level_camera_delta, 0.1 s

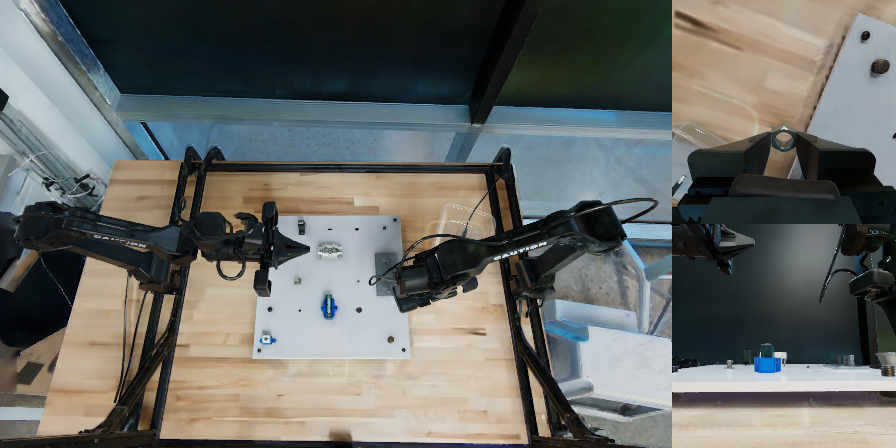R 217 954 255, -1 100 1, -95 -1 -31, 23. Camera 1050, 0 91 42, 100 0 0

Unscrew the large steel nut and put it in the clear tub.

R519500523500515500477
